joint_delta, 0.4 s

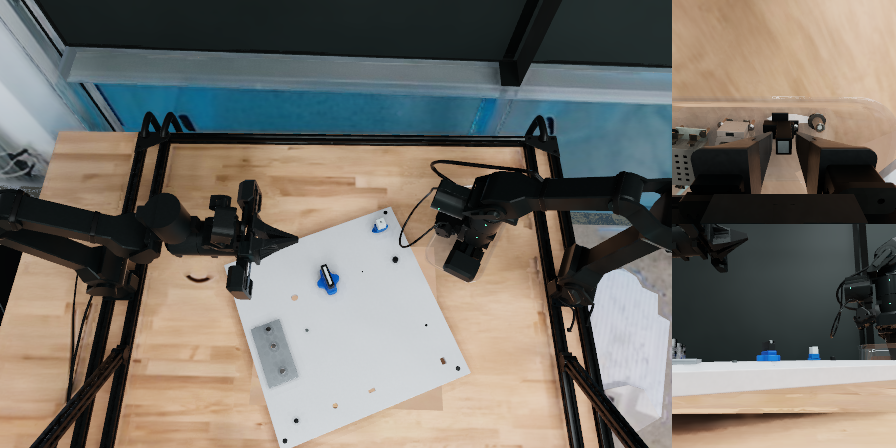R joints -22 83 44 -51 0 5, 196 -81 38, 0 0 -100, 46 89 0, 21. Camera 456 314 1014, 2 -42 -91, -100 -3 -1

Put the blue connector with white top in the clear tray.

R499485524461499505498
